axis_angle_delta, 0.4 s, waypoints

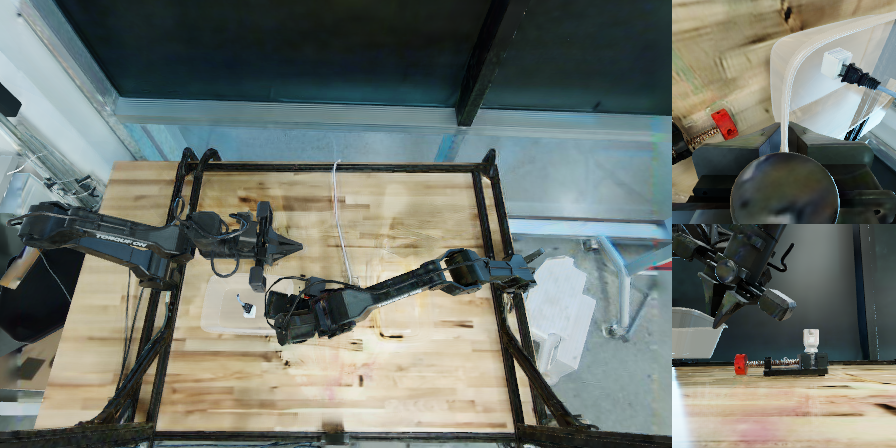R 569 86 88, 52 -36 -77, 82 -2 57, 6. Camera 462 308 1023, 0 -43 -90, -100 -1 1

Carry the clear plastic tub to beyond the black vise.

position: 1.4 -1.0 -1.2; rotation: -0.04 -0.15 -0.99 3.3; gripper: 0.0
